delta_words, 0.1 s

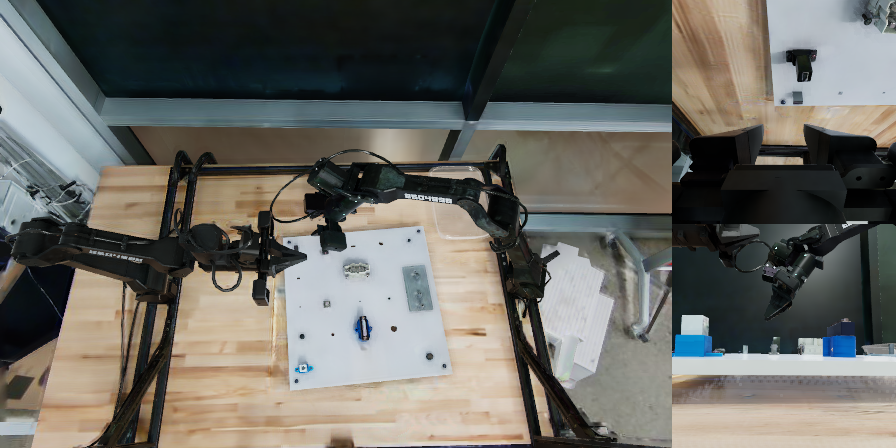R -51 928 422, -56 83 -7, 10 -1 -99, 43. Camera 1059, 0 91 42, 100 0 0

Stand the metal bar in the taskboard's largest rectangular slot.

R left 1 down 2 near 3 tipaway 0 open 2
